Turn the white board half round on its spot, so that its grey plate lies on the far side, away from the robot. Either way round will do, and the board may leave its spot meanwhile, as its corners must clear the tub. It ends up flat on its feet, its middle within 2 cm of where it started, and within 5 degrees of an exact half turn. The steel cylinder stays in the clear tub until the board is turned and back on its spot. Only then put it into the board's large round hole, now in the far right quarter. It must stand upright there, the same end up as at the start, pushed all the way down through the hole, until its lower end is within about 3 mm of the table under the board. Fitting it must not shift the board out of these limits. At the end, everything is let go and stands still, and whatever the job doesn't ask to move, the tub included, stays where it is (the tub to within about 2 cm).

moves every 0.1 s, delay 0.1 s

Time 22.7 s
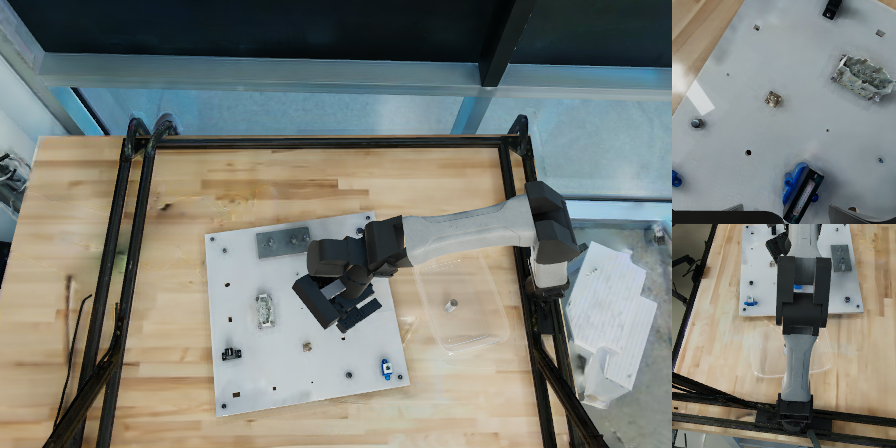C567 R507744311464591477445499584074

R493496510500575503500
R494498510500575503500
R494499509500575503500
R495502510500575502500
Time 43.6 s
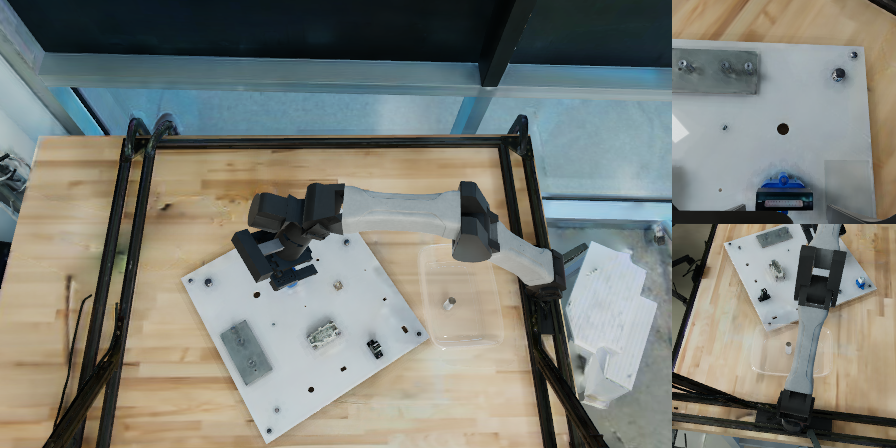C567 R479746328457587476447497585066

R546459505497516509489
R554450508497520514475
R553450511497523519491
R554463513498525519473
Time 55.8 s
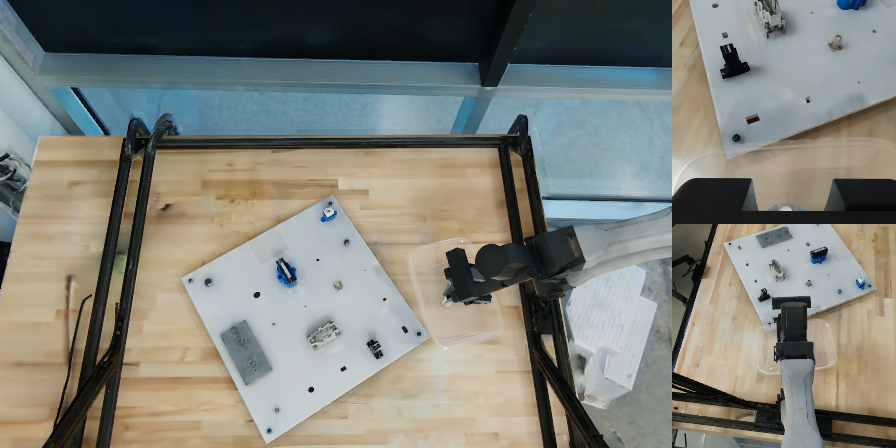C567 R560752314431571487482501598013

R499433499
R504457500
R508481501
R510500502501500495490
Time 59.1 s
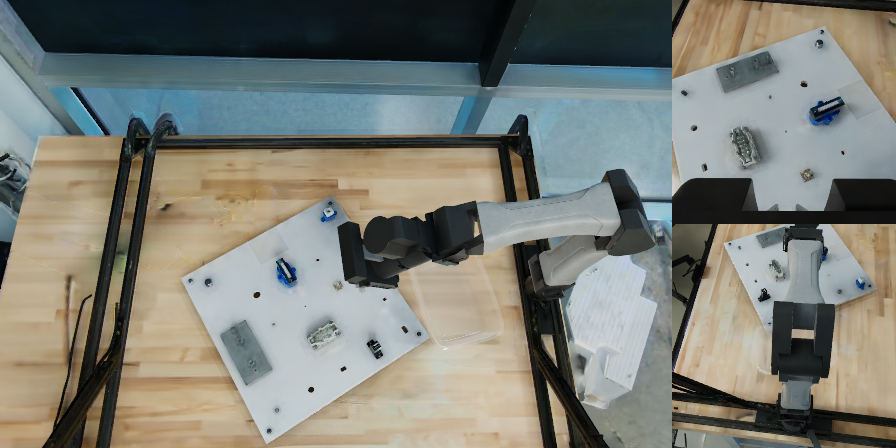C567 R510728315434574491488501599013

R429515504501504497490
R430518504501504496490
R436526504501505494490
R441533504501505492490
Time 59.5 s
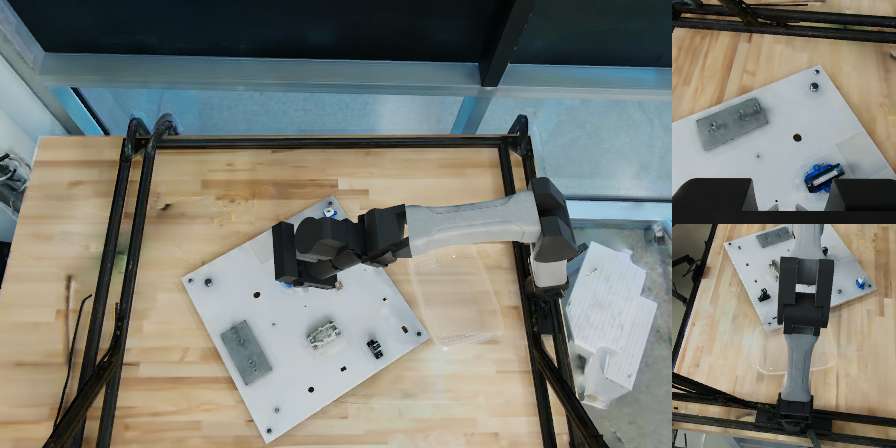C567 R483729316432573492490501599013

R453539505502505491490
R462542505502505490490
R479541505502505489490
R488537506502505489490
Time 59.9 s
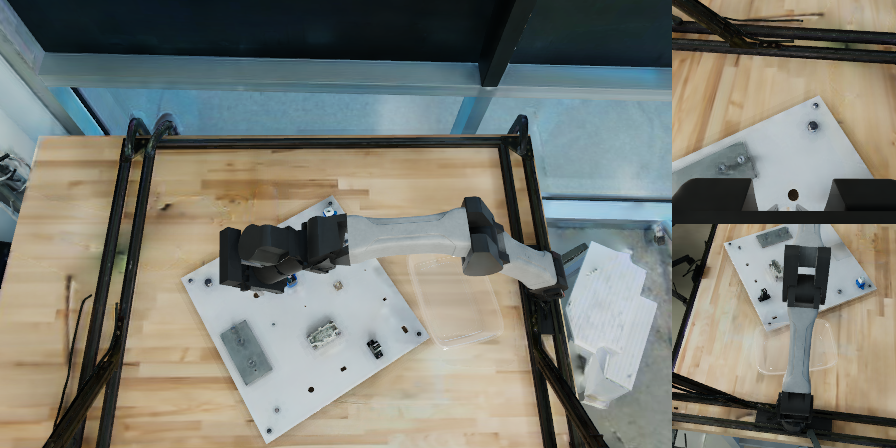C567 R462736316431572494492501600013

R501532506502504489490
R505527506502504490490
R511524506501503491490
R510521505501503492490
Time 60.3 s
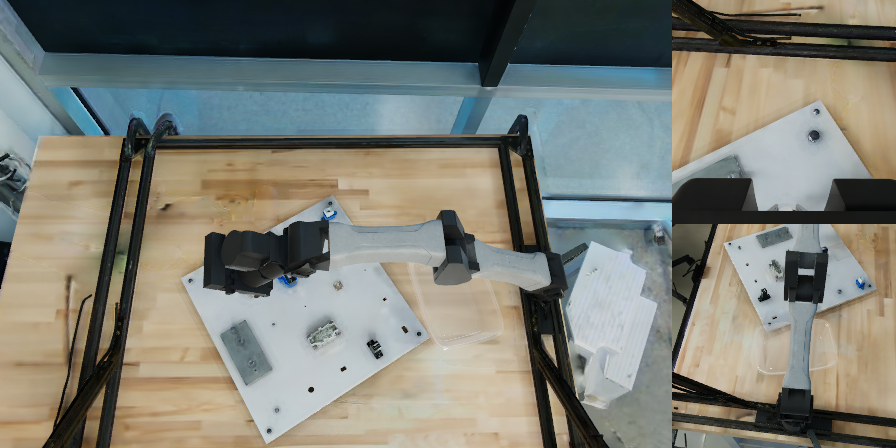C567 R457741316433574495493501600013

R510520505501503493490
R509516505501503494490
R508515505501503494490
R507513505501503495490
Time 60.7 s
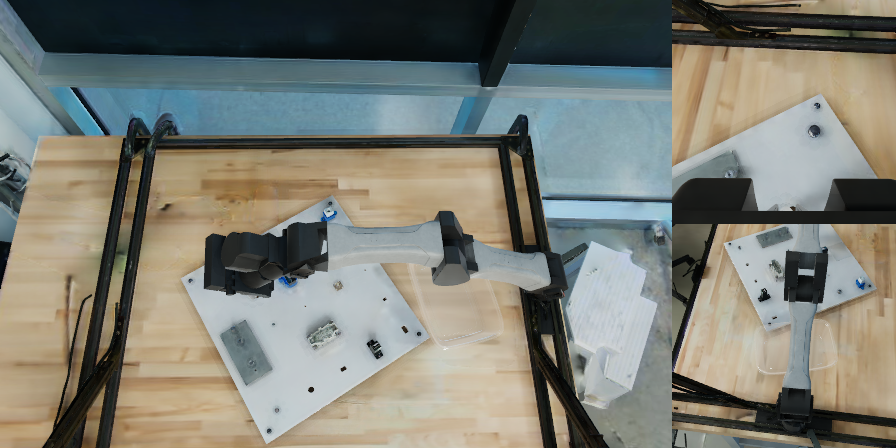C567 R458743316435576495494501600013

R506510505501502496490
R505510503501501496490
R505509502501501496490
R503506501
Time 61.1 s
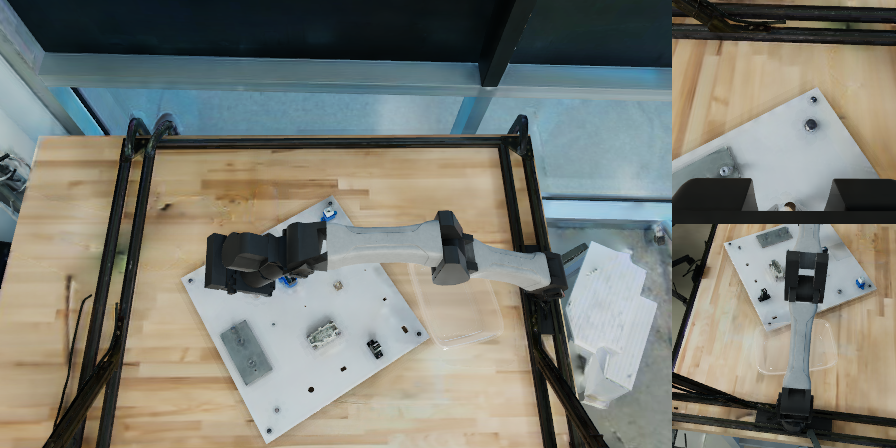C567 R459745317437578497496501600013

R501504500
hold
R499499499
R498497499
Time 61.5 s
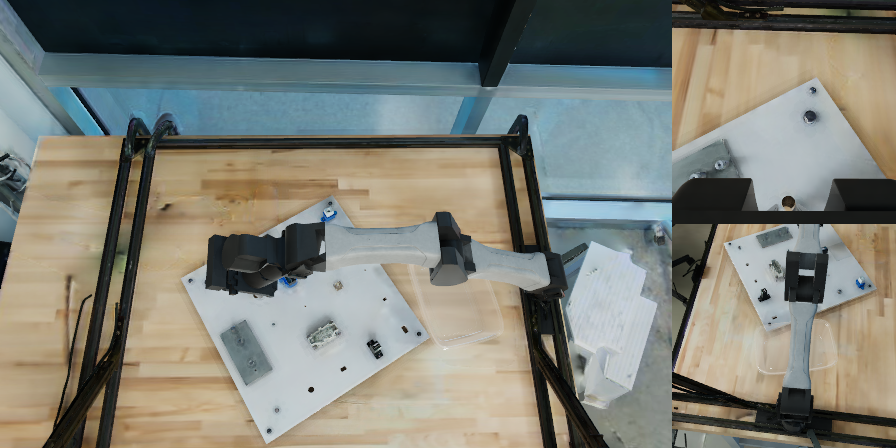C567 R460747317439580498496500600013

R498497499
R498497499
R498498499
R498498499
R498498499
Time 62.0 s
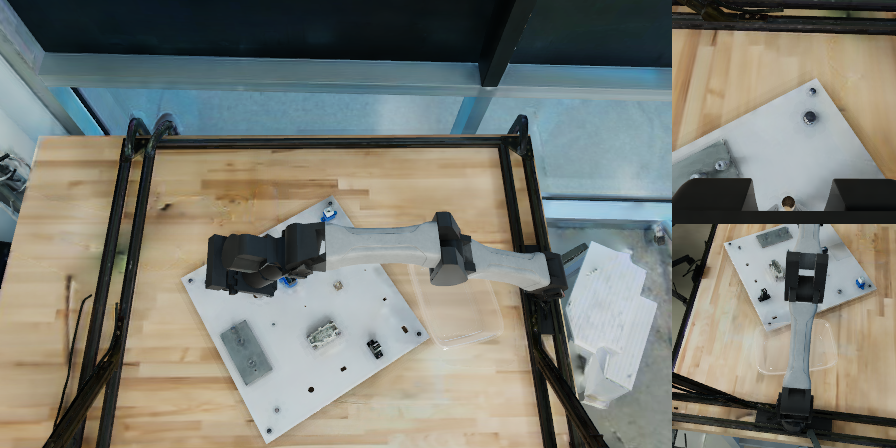C567 R460746317439579498496500600013

hold
R501502499
R502504499
R502504499
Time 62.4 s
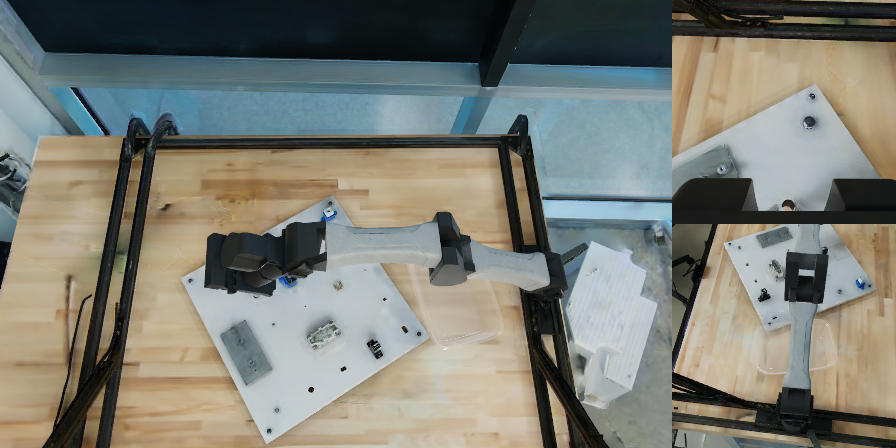C567 R459745317438578498496500600013

R501508502
R500512504
R499510503
R497505502
R496503502
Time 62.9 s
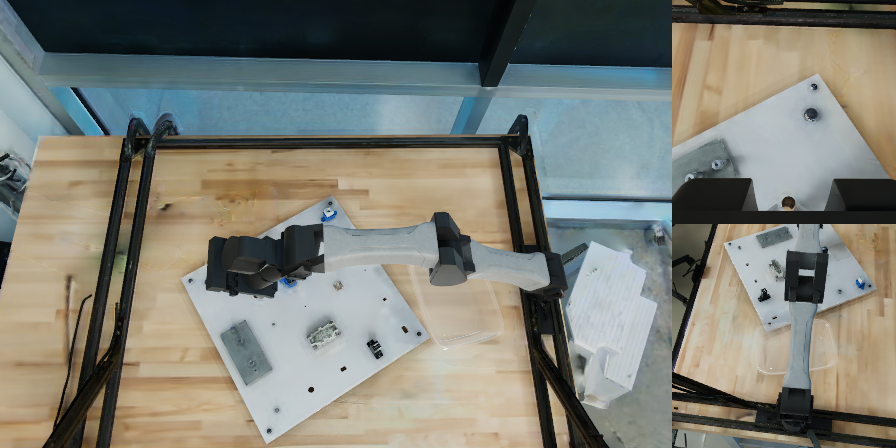C567 R460749317440580498496500600013

R497505502
R500508502
R501511502
R503512503
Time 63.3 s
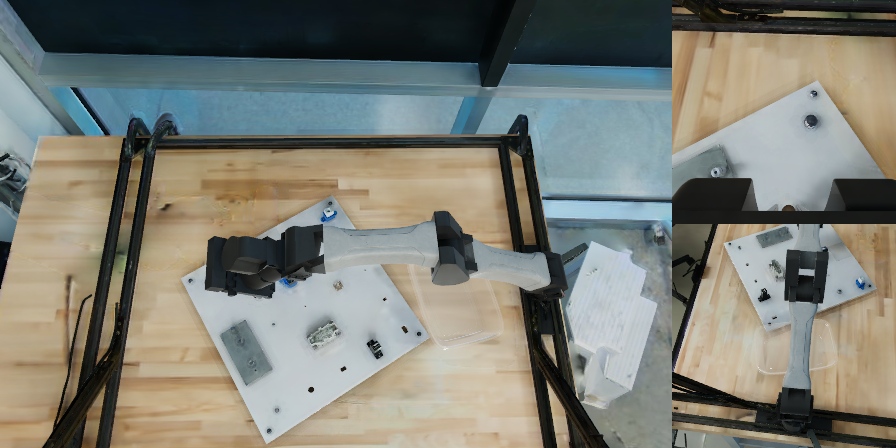C567 R459749317437578498496500600013

R504511503
R506511502500500497490
R508511502500500496490
R508511502500500496490
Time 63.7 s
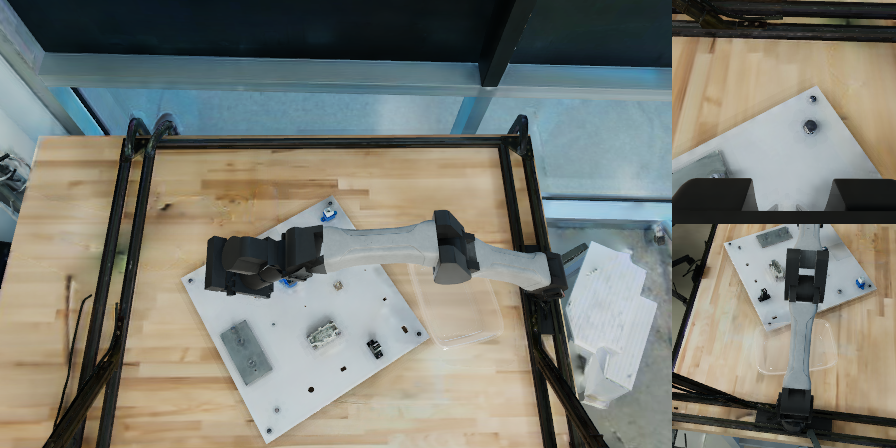C567 R457749318435576498497500600013

R510510502500499495490
R511509501500499495490
R511509501500499494490
R511509502501500494490
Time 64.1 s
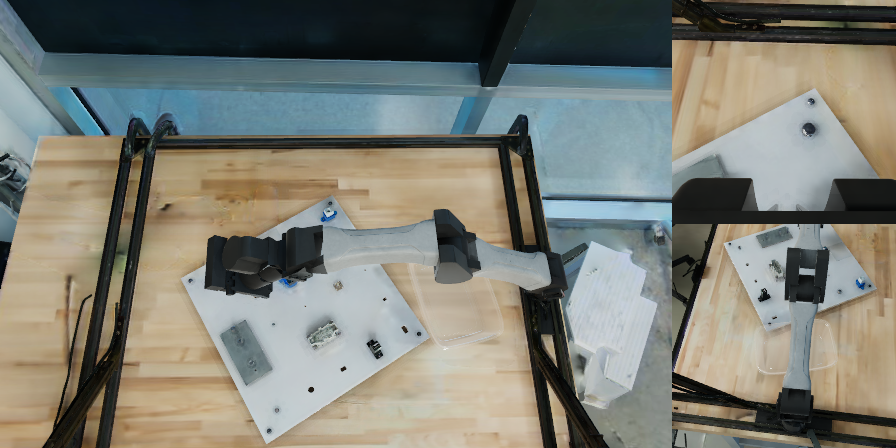C567 R457750318434575498497500600013

R511508501501500494490
R511508502501500494490
R510508501501499495490
R509507501501500495490
R509507501500500495490
R509507501500500495490
R509507501500500495490
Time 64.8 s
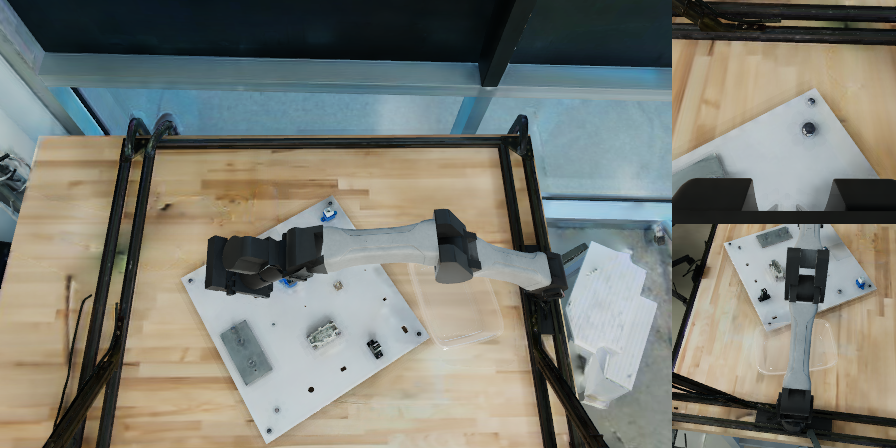C567 R457749318434575498497500600013

R508507501500500496490
R507507501500500496490
R507508501500500496490
R506507501500500496490
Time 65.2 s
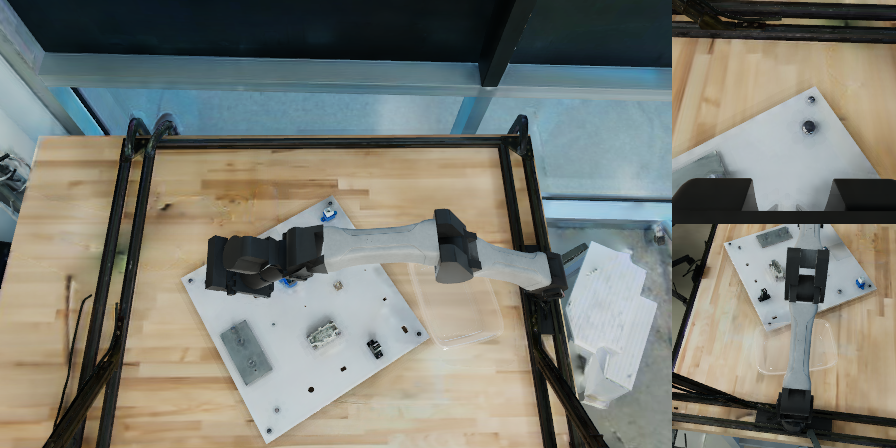C567 R457749318435576498497500600013

R506508501500500497490
R505508501500500497490
R504508501
R503508501
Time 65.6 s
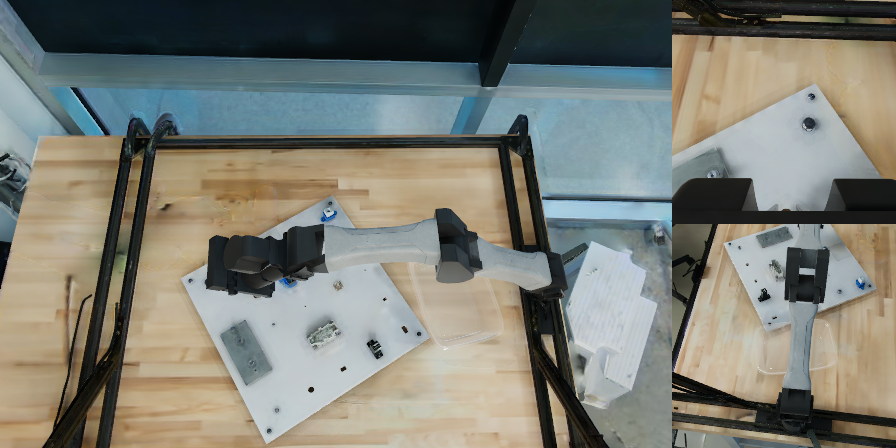C567 R458749318436577498497500600013

R503508501
R503508501
R503508501
R502508501
R502508501
R502508501
R501502501500500500490
R500496501500500503490
R500496501500500507490
R497495500499500511490
R492495500499500515490
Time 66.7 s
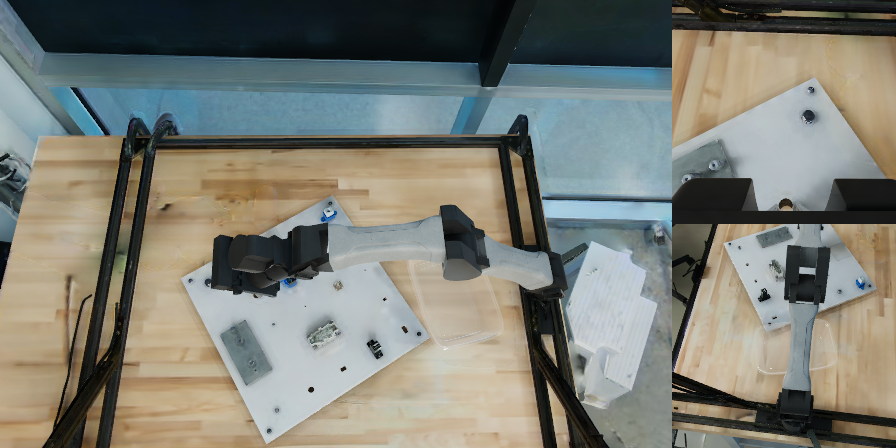C567 R462749318436577498496500600013

R485494499499500519490
R482495499499500517490
R480495499499500513490
R480495499499500511490
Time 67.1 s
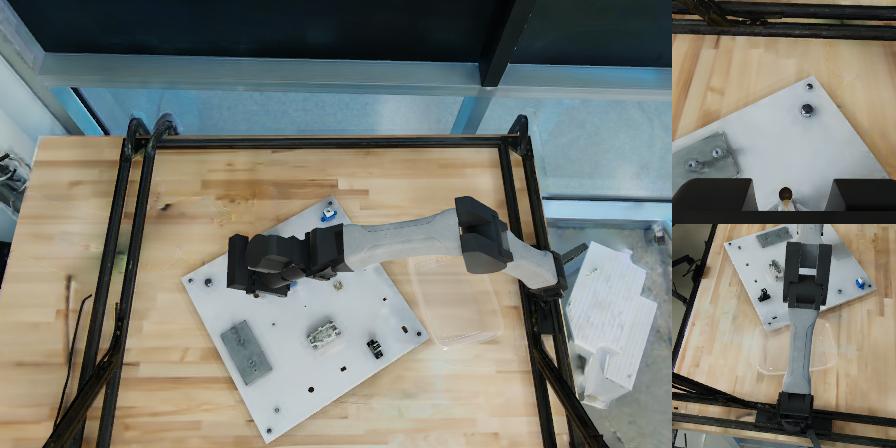C567 R464749318431572497496500600013

R480495499499500510490
R480495499499500510490
R480495499499500510490
R480495499499500510490
R480495499499500510490
R480495499499500510490
R480495499499500510490
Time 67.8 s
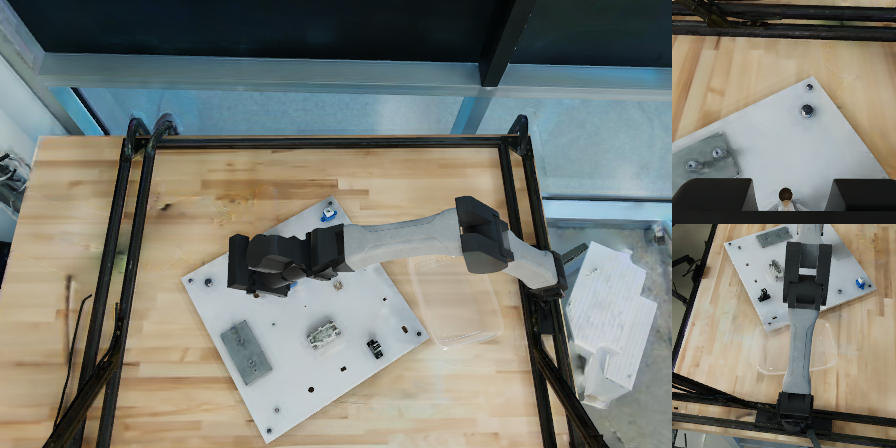C567 R464749318430572497496500600013

R480495499499500510490
R480495499499500510490
R481495499499500509490
R484496499499500507490
R487497499499501506490
R490497500499501504490
R493498500499501502490
R496498500499501500490
R496499500499501500516
R493498500499501502516
R490498499499501504515
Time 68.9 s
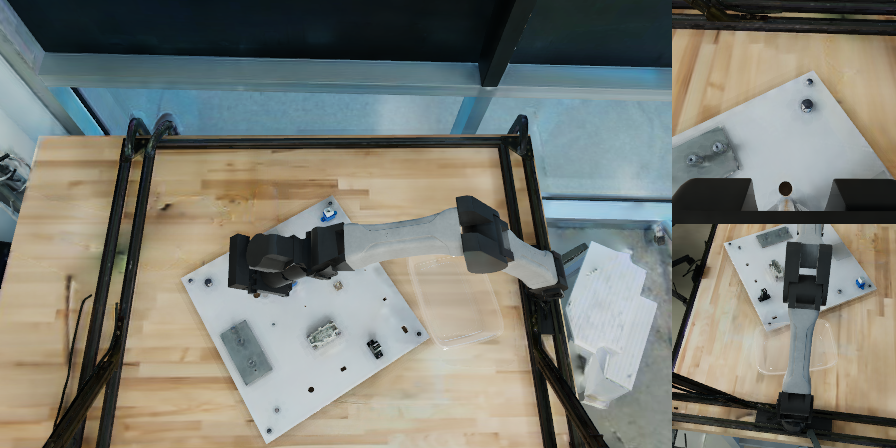C567 R467750319434575497496500600022

R481489498499500509500
R471477497499500515500
R468473496498500517500
R468473496498501517500
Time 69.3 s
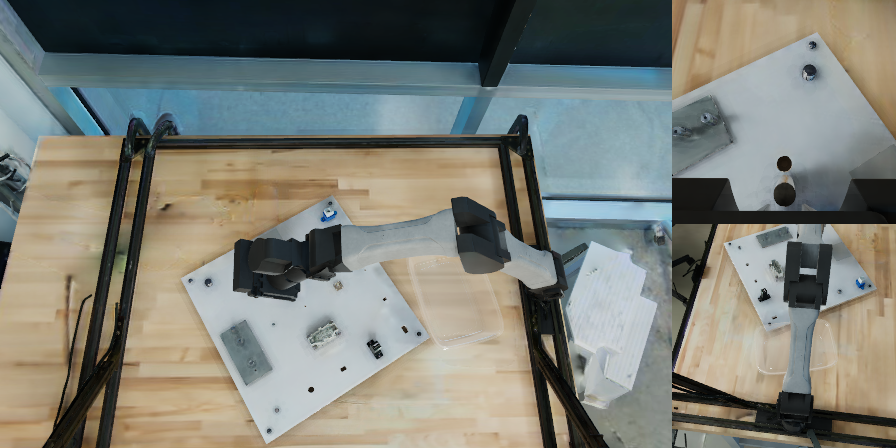C567 R471755319441581498496500600027

R469473497498500516500
R470474497498500518500
R472475497498500519500
R476478498498500519500
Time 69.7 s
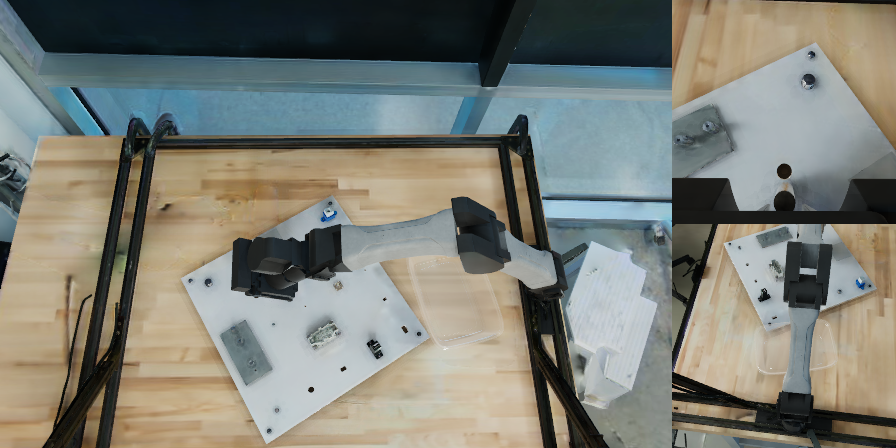C567 R468754319438578498496500600027

R484481499499500517500
R487477499499500514500
R486471499499500514500
R484467499499500513500
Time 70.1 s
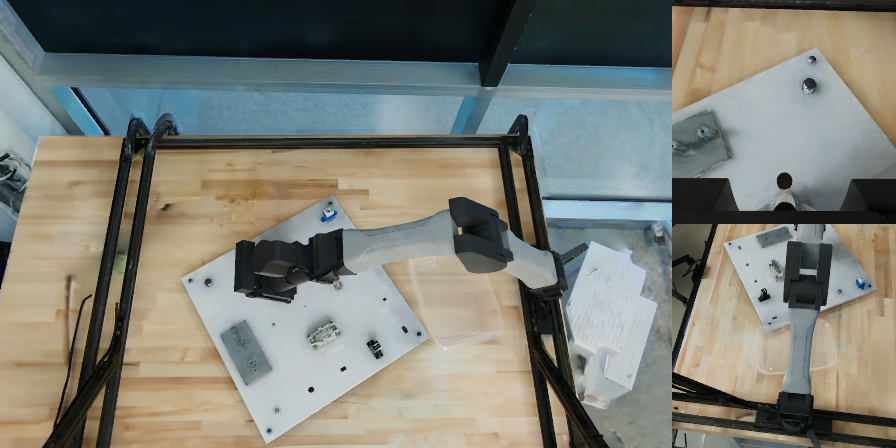C567 R467757319434575497496500600027

R487469499499500512500
R490473499499500510500
R491477499499500508500
R493485499499500506500
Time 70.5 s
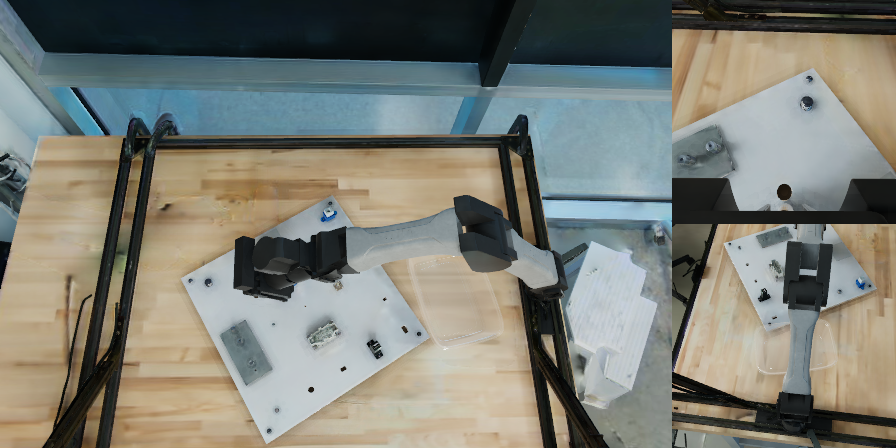C567 R465752319428570497496500600027

R496495499
R500502500
R502506500
R503506500
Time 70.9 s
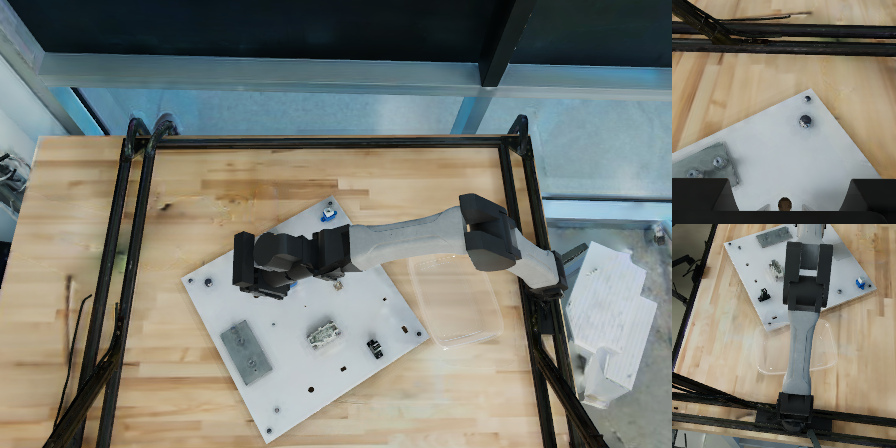C567 R463748319425566497496501600027

R502504501
R502504501
R502504501
R502503500
R502503500
R502503500
R502503500
R504504500
R506505500
R508504500
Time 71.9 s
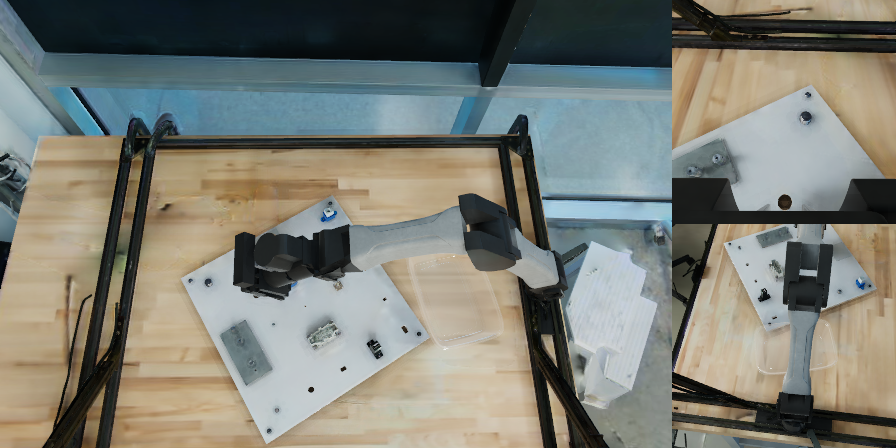C567 R464750319426567497496501600027

R506499501
R501490500500500503500
R495483500500500506500
R492481500500500506500
